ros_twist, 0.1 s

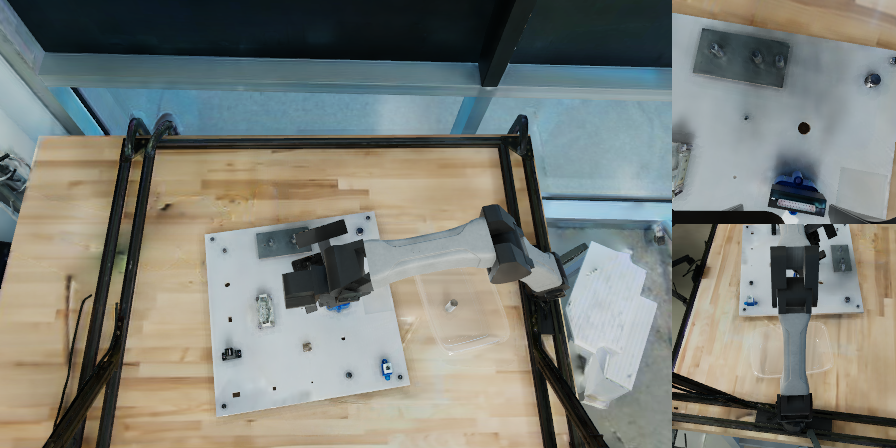R 445 39 102, 14 -39 -91, -95 -32 -1, 74. Camera 451 300 1072, -1 -39 -92, -100 0 1

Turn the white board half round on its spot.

twist: {linear: {x: -0.004, y: 0.002, z: -0.007}, angular: {x: -0.01, y: 0.01, z: -0.15}}
gripper: {position: 0.074}
